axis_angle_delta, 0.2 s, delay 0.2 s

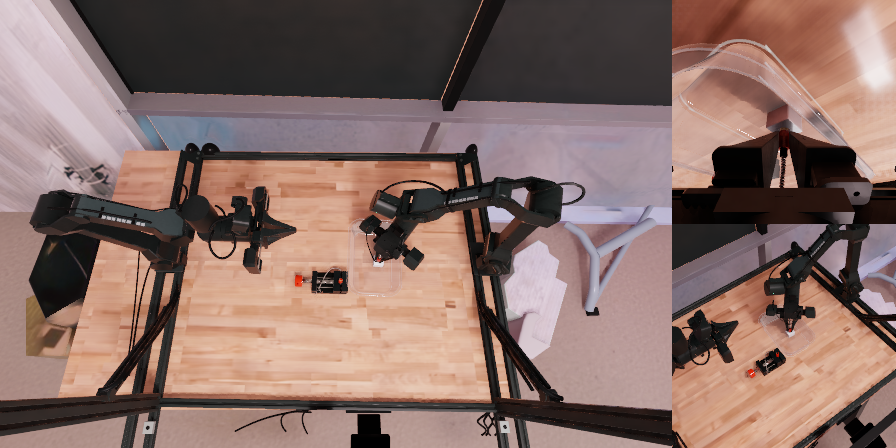R 310 -14 35, 34 38 -86, -76 65 -2, 10. Camera 468 315 1024, -3 -40 -92, -100 0 3

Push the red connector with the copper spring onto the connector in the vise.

position: 0.1 0.2 3.9; rotation: 0.35 -0.92 -0.15 0.5; gripper: 0.0
